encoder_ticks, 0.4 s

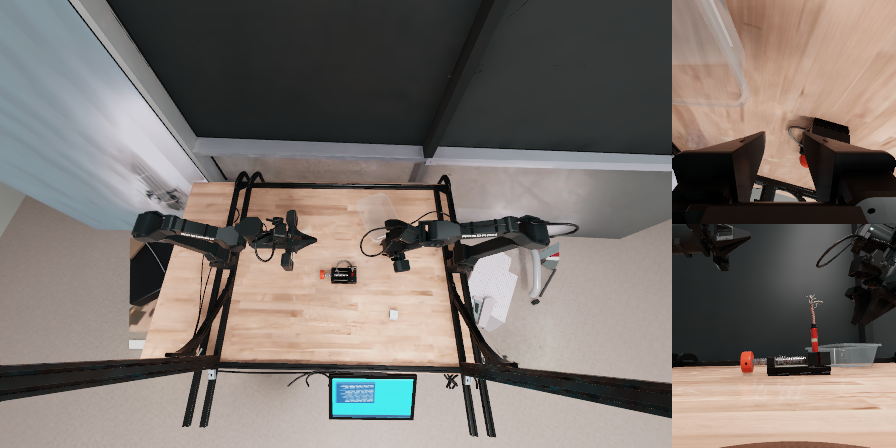R joints -5 69 38 -26 1 -20, 297 -30 105, 56 -7 -82, -18 96 -21, 32. Camera 460 315 1058, 2 -42 -91, -100 -3 -1
1988,2828,2485,1754,2057,1824,32

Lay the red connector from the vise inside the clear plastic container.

2045,2842,2357,2060,2019,1934,32
